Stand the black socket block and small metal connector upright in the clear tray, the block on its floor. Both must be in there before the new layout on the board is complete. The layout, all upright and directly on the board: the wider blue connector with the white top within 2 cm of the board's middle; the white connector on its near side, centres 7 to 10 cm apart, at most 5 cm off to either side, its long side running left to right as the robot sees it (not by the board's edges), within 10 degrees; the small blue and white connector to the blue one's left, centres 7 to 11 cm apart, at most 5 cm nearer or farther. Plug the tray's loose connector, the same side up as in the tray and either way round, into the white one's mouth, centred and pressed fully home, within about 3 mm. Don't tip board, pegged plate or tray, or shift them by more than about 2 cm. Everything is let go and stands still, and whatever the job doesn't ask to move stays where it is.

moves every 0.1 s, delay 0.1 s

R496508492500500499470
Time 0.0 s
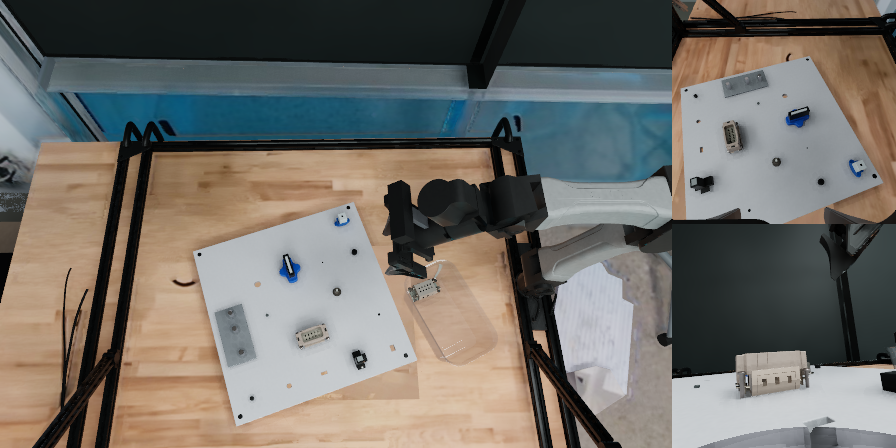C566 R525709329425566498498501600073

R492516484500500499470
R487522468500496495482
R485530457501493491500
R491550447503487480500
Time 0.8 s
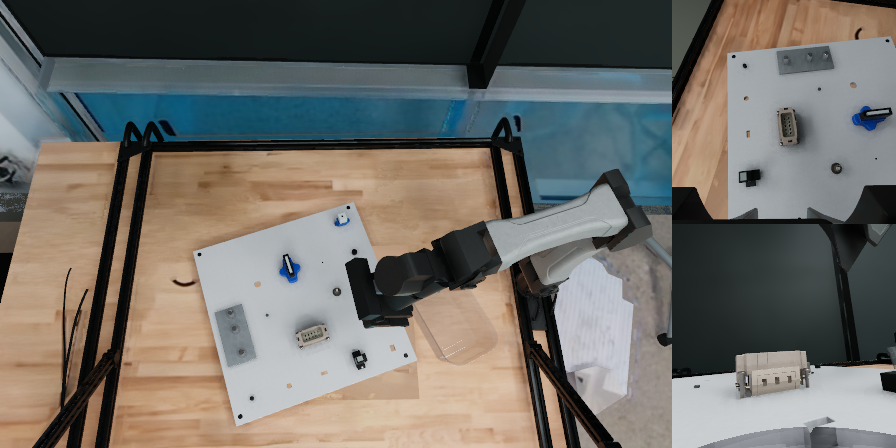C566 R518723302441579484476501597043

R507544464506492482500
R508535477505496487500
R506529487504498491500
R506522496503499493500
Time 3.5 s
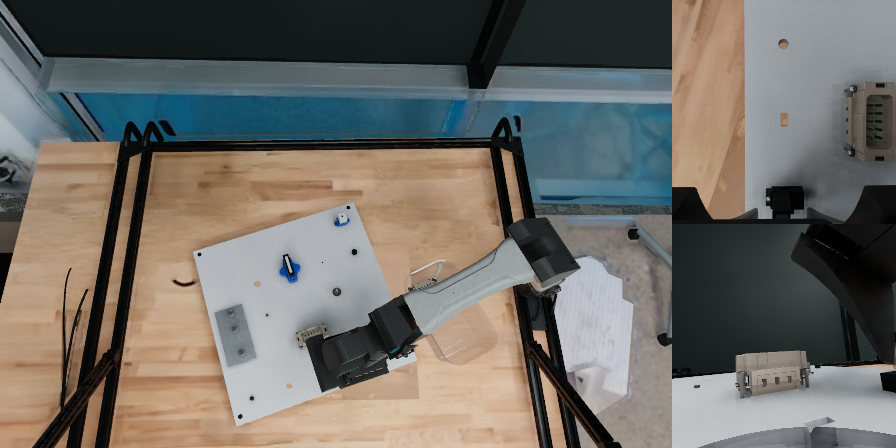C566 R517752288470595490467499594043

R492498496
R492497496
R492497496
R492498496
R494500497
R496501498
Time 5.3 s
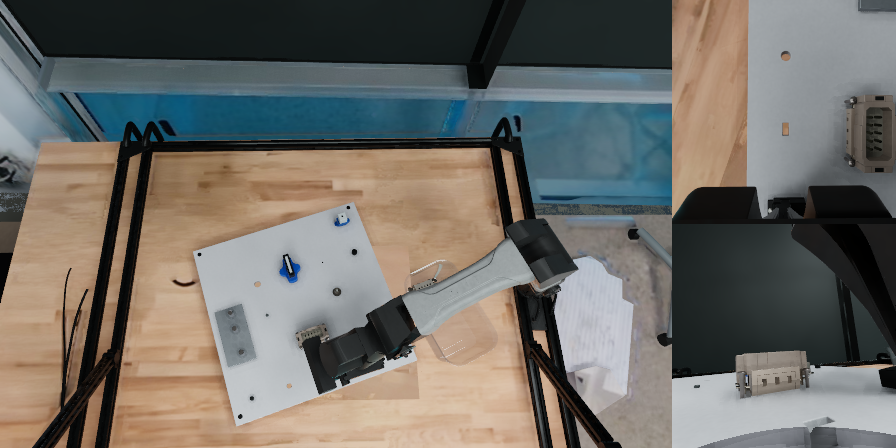C566 R514752287468594489466500594008

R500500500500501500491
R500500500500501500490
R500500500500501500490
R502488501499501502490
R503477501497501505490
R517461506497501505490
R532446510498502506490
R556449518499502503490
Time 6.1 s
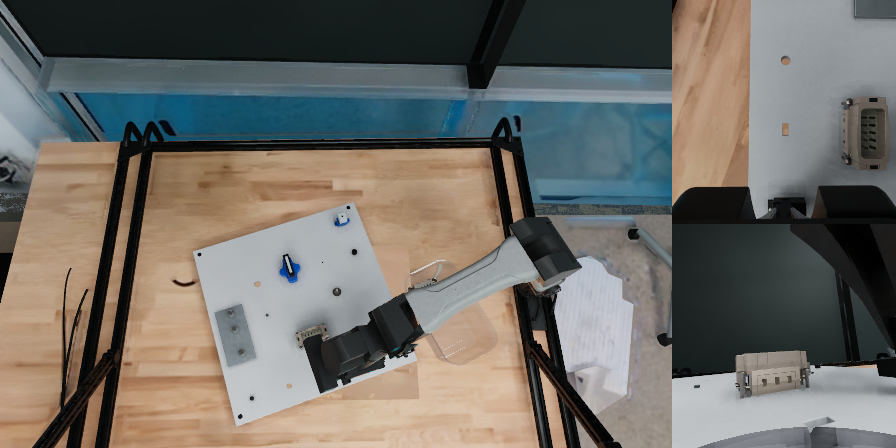C566 R515748287465593487466500594011

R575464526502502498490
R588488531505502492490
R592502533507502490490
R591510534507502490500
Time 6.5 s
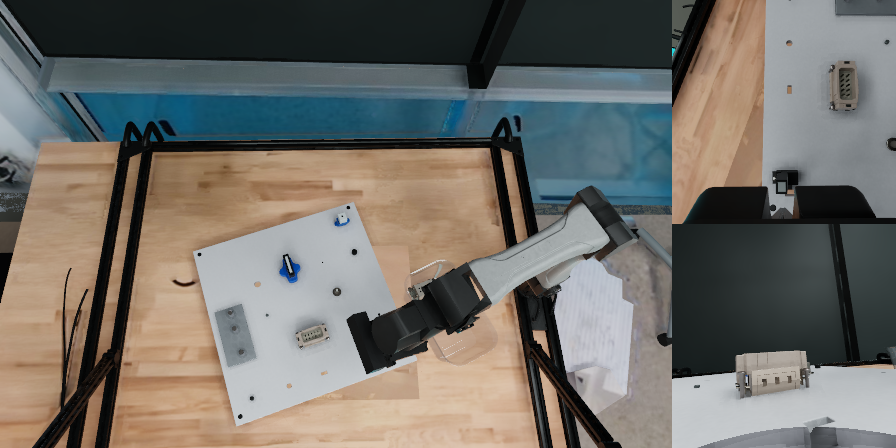C566 R533734292461591484466501594000

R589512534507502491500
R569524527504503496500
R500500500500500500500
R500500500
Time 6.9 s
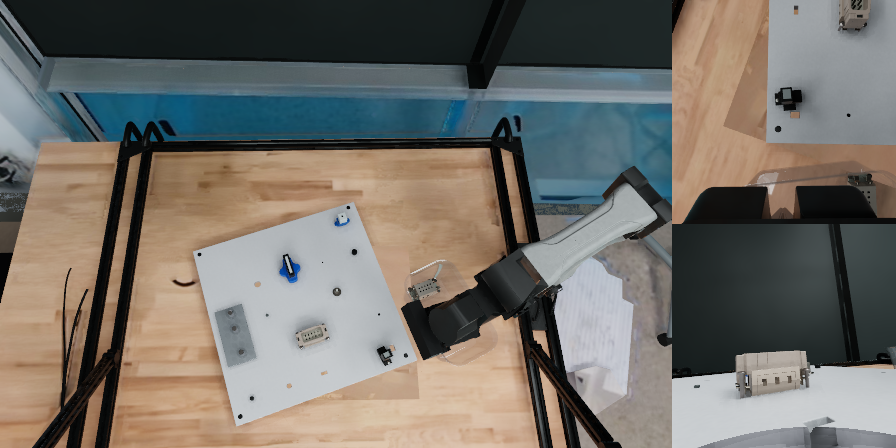C566 R556737299466593487465501594000

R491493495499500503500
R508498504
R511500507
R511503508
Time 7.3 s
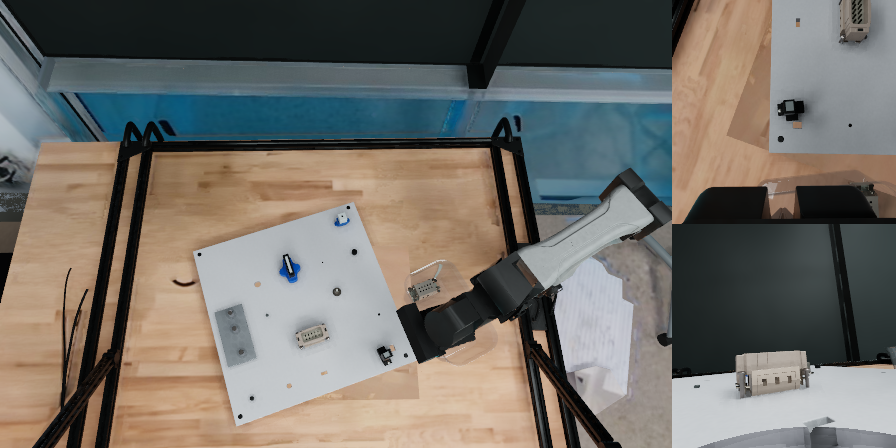C566 R552736296464592485465501594000

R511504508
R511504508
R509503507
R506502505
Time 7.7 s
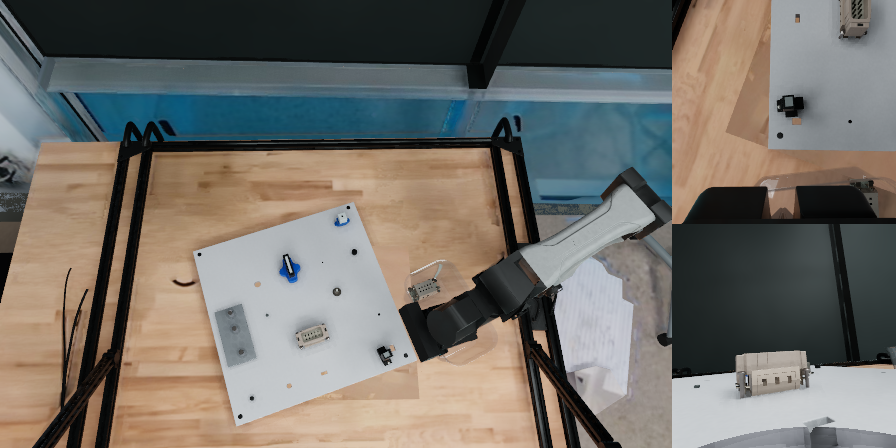C566 R553736297464592486465501594000

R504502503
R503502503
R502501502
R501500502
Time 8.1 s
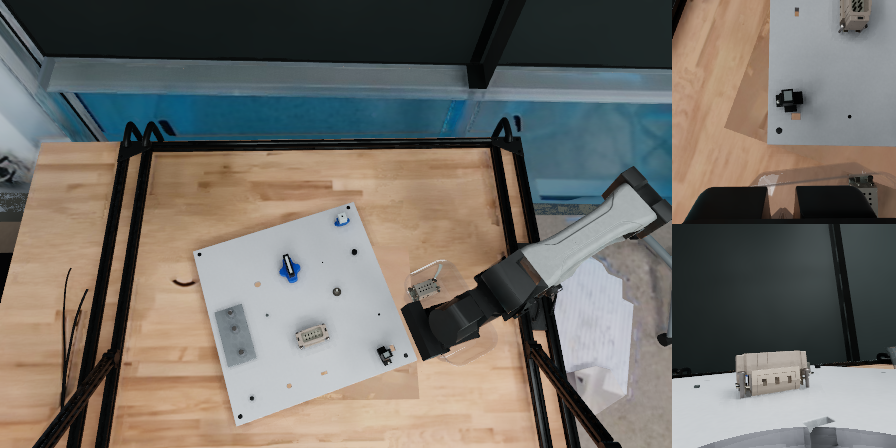C566 R554737298465593486465501594000

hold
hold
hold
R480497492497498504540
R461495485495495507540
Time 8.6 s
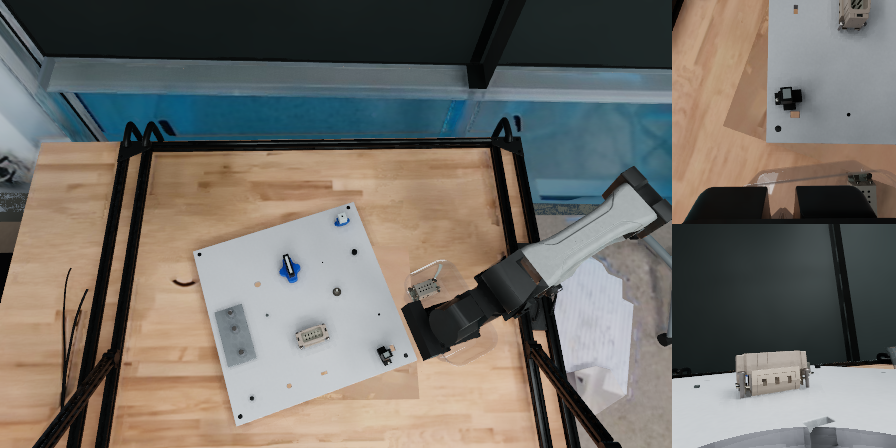C566 R555737298465593487465500594004

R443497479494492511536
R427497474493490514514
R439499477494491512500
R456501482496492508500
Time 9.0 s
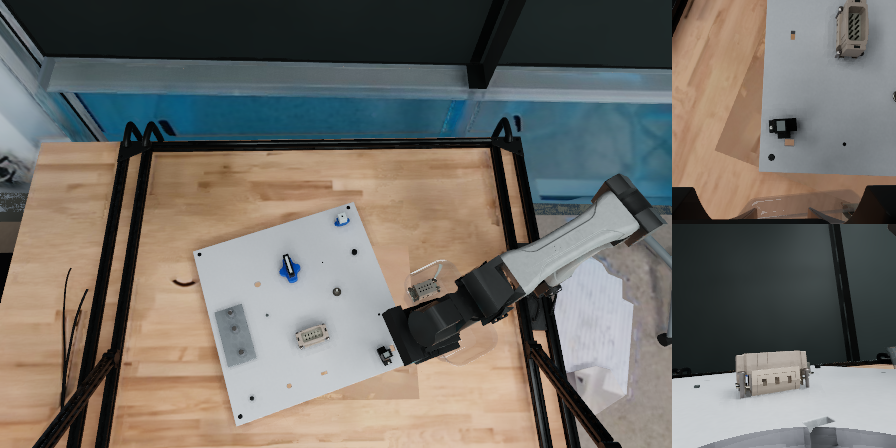C566 R543739296462591486462498592044

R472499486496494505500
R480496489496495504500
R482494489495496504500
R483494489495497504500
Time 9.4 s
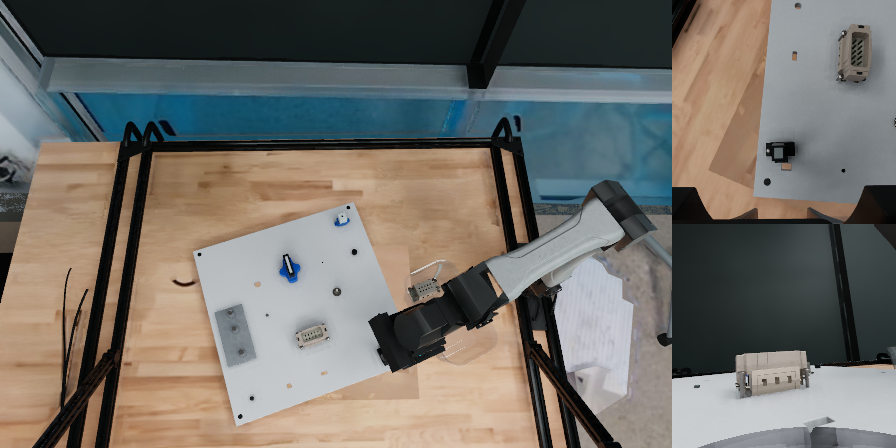C566 R539740295460591485459497591043

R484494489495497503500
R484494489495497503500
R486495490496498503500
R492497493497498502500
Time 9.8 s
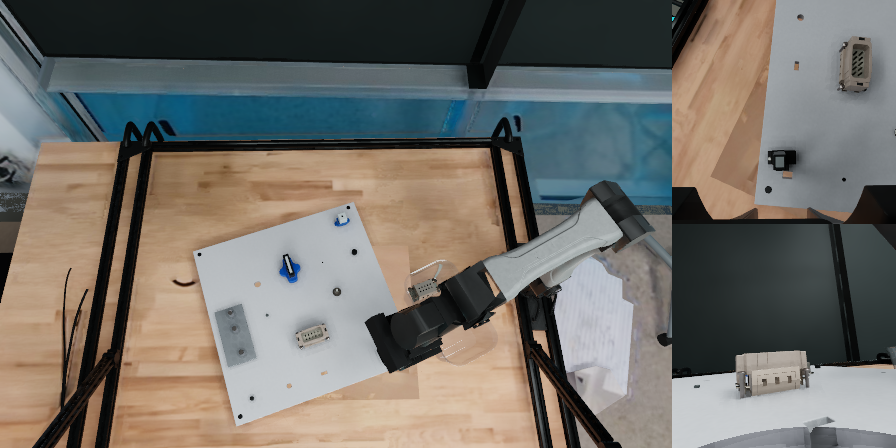C566 R536739294459589482458499591043

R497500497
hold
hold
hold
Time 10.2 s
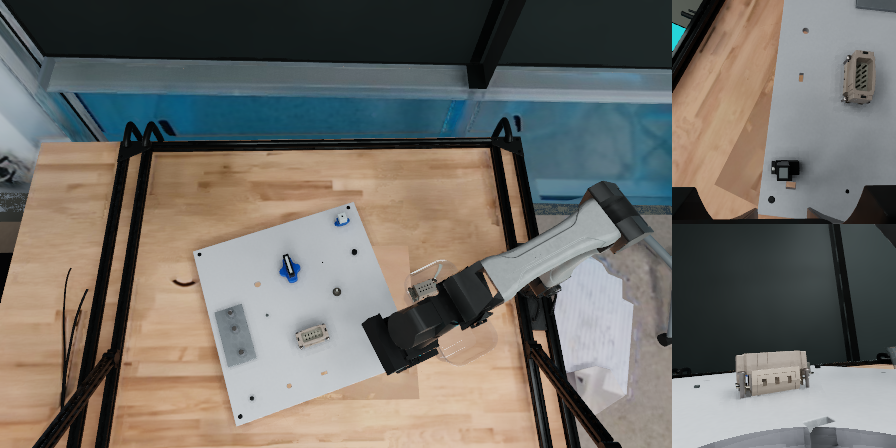C566 R534739292458588479456500590043

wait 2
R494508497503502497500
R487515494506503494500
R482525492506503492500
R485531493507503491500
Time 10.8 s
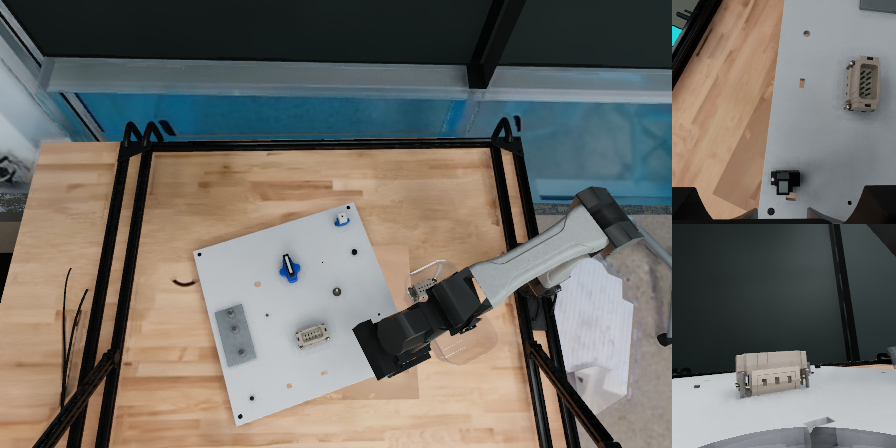C566 R530742290460590480456500590043

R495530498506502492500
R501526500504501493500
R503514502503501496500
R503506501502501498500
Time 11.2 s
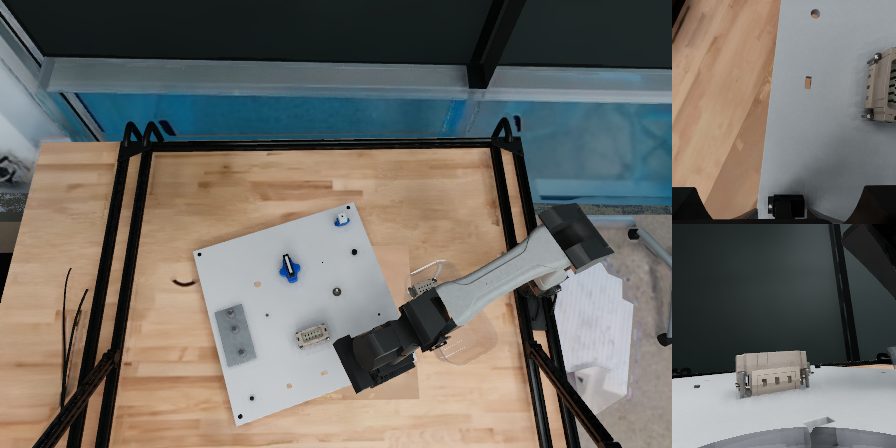C566 R527751289469594485456500590043

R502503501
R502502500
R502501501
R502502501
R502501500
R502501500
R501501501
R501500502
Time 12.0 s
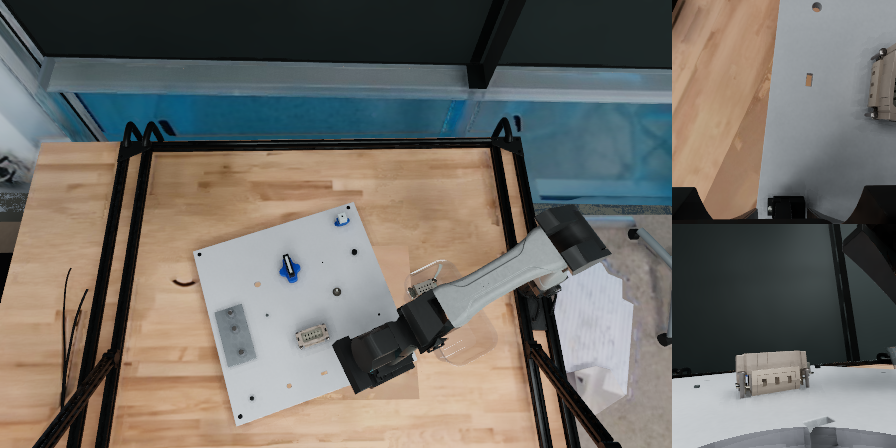C566 R528752289470594485456500590043

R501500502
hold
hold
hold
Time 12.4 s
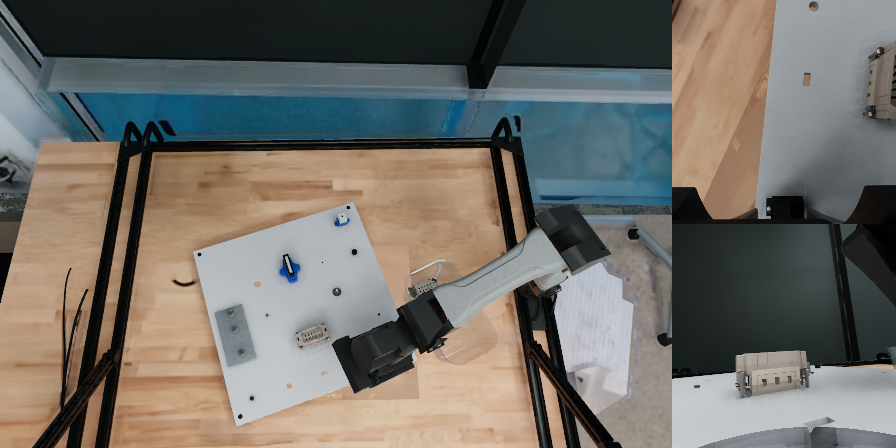C566 R527752289469594486457500590043

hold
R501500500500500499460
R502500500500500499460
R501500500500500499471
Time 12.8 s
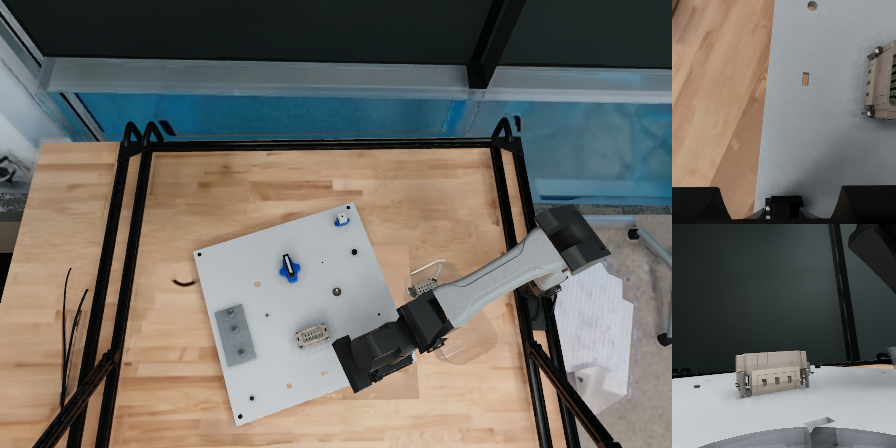C566 R527752290469594486457499590020

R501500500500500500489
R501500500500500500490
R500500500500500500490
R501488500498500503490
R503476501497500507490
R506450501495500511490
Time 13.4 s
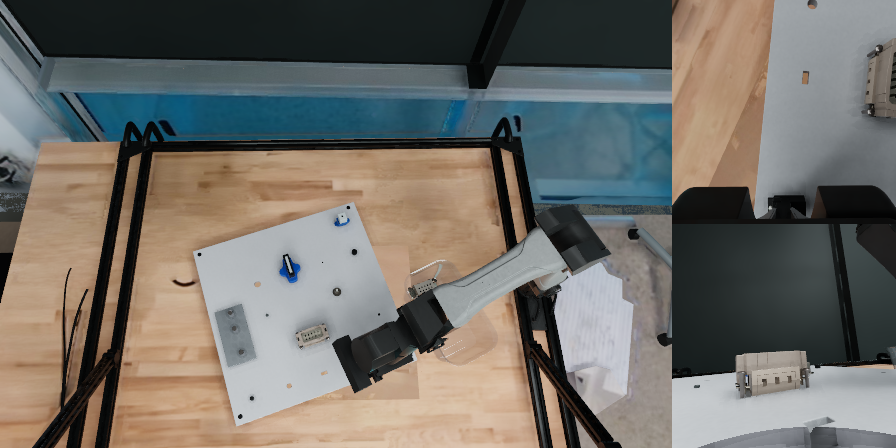C566 R528752290470594486457499590011

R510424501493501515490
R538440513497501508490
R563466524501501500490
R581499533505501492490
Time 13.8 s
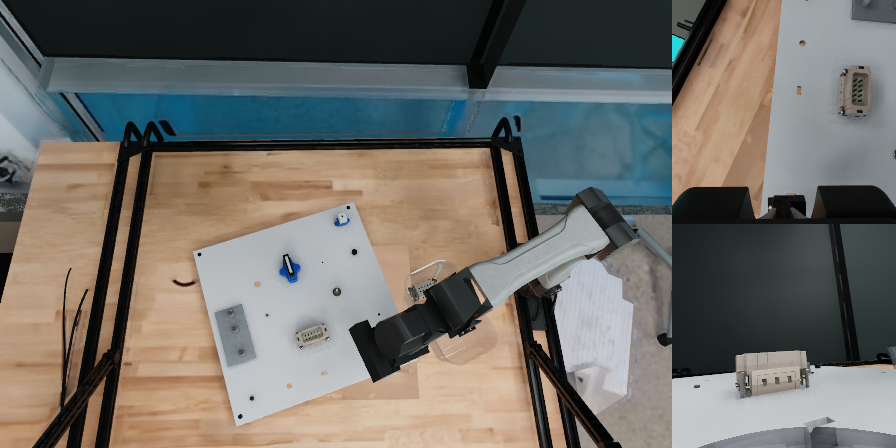C566 R532734290458589481458499591011

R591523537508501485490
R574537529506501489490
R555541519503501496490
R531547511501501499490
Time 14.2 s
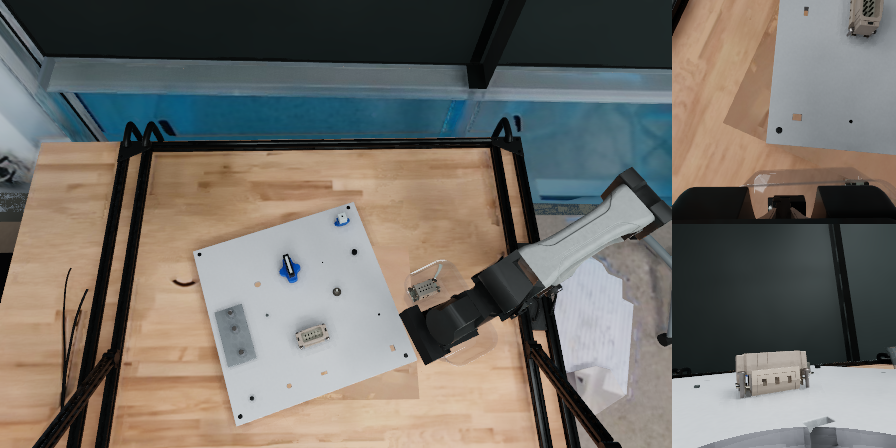C566 R557739300468594487458499591011

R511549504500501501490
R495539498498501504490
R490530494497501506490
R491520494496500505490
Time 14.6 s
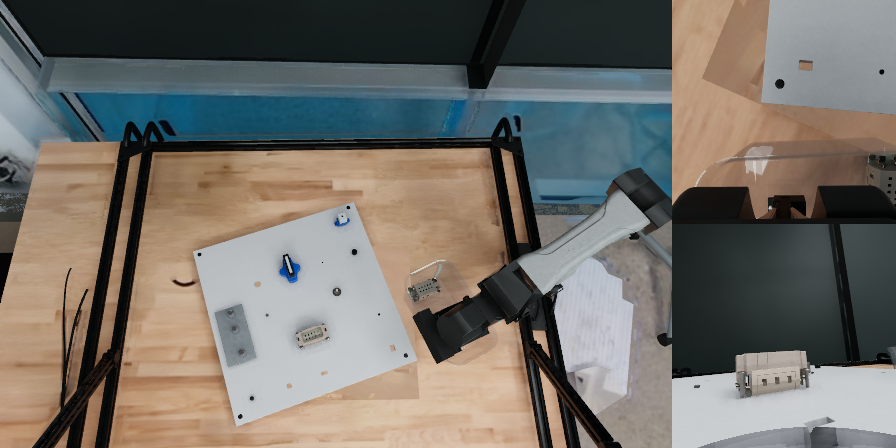C566 R565753303473596490458498591011

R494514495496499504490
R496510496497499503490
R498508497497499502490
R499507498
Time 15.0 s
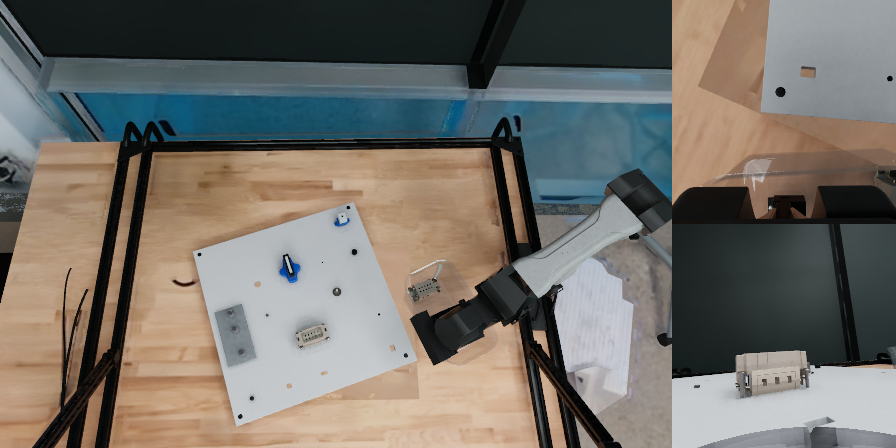C566 R563756302470595488458498591011

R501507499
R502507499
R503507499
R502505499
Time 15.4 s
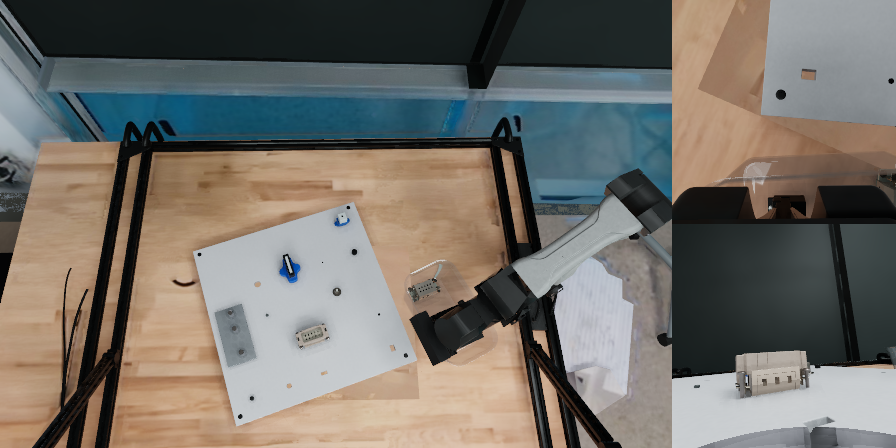C566 R563757302470595488458498591011

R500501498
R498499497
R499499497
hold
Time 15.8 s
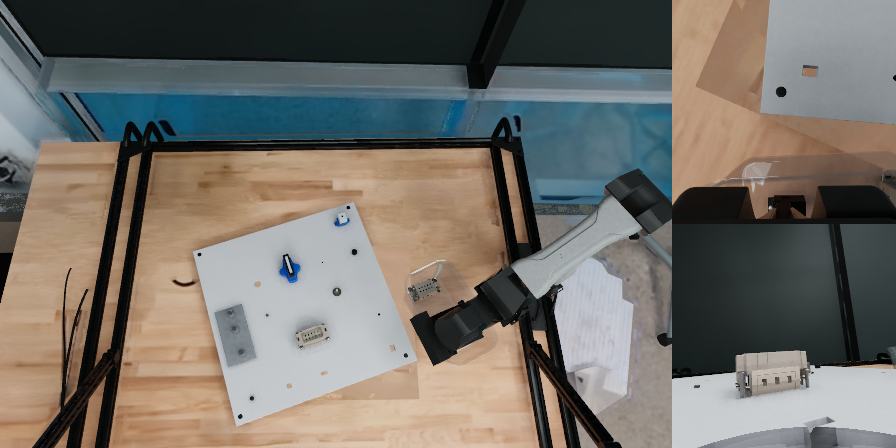C566 R563758302469594488458499591011

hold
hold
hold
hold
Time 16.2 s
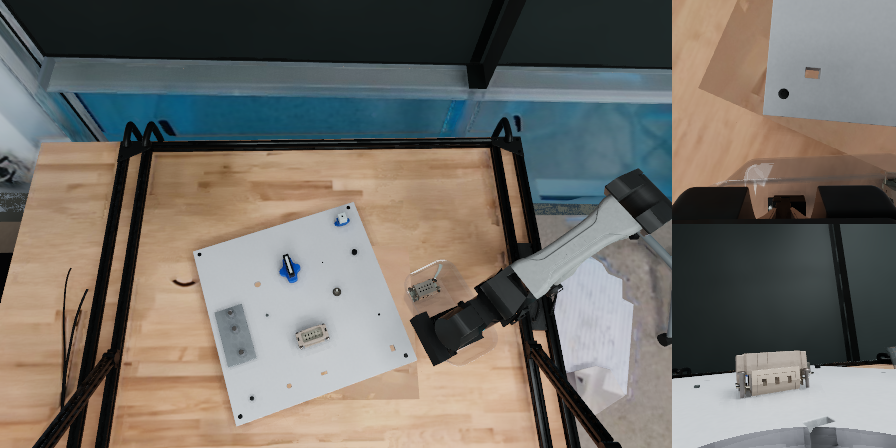C566 R563758301469594487458499591011

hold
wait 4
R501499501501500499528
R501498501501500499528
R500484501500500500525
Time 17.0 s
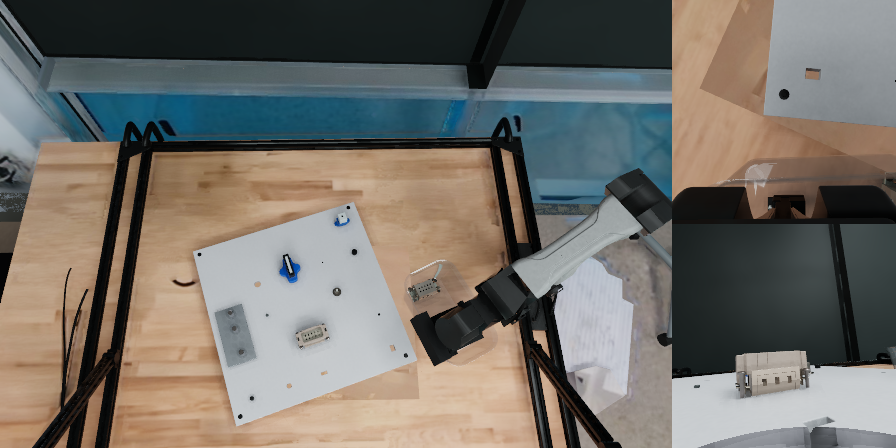C566 R563758301469594486458499591023

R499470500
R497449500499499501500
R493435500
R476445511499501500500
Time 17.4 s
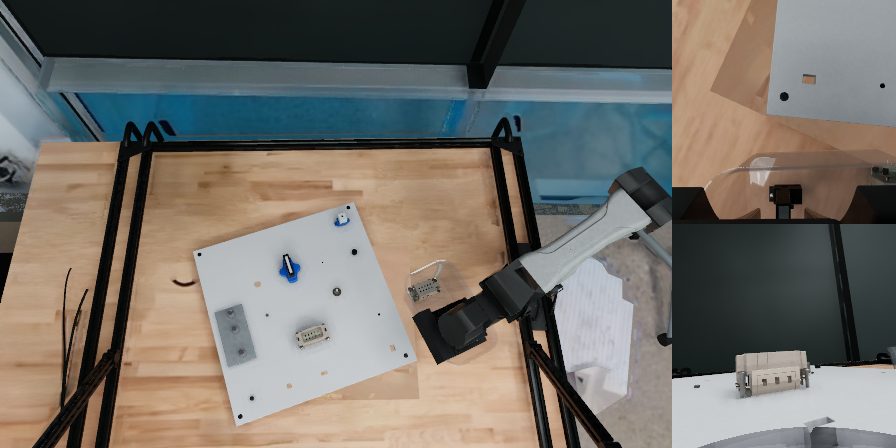C566 R562749301468594485457500590038

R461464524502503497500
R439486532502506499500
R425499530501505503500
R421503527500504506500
